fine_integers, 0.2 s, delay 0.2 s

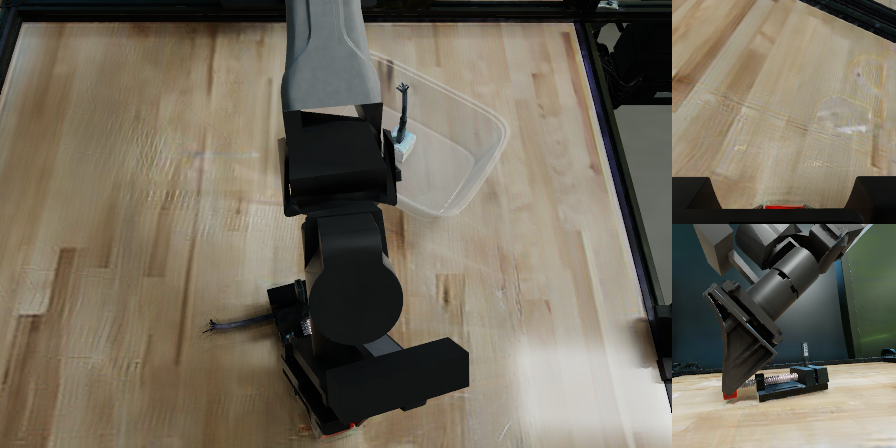R 538 46 27, 72 7 -69, 30 -93 22, 32. Camera 628 43 584, -45 0 -89, 0 100 0
53800,4635,2688,27559,5726,12027,3153

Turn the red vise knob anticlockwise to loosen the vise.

52871,5108,2600,31954,4288,12251,1842
